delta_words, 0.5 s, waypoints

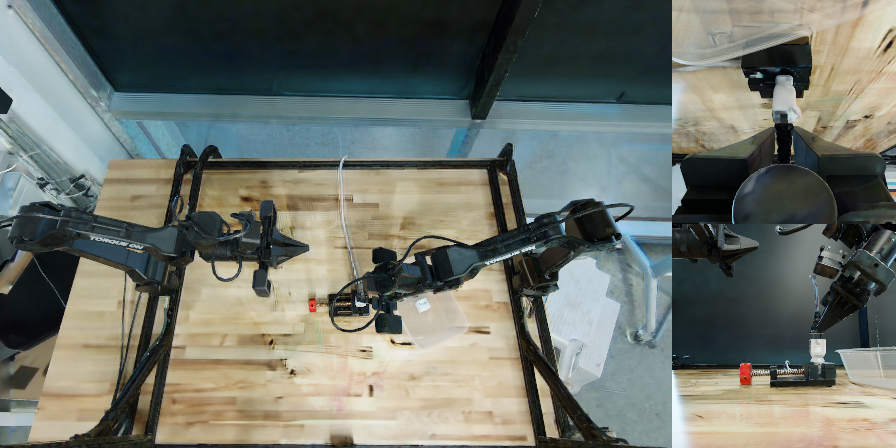R 60 920 248, -62 79 0, 0 1 -100, 14. Camera 1018, -1 90 43, 100 1 0

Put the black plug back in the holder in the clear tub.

R right 47 up 26 away 2 tipleft 1 close 14
